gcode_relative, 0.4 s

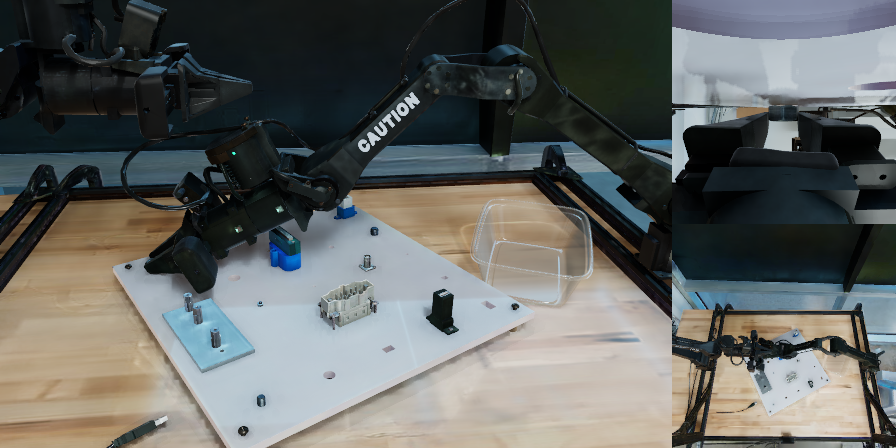R 668 -67 41, 90 -5 -44, 6 100 1, 25. Camera 512 630 428, -10 -89 -44, -99 11 0

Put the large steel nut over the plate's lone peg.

G91 G1 X0.4 Y-0.8 Z1.3 A-0.6 B0.1 C15.9 S11.1
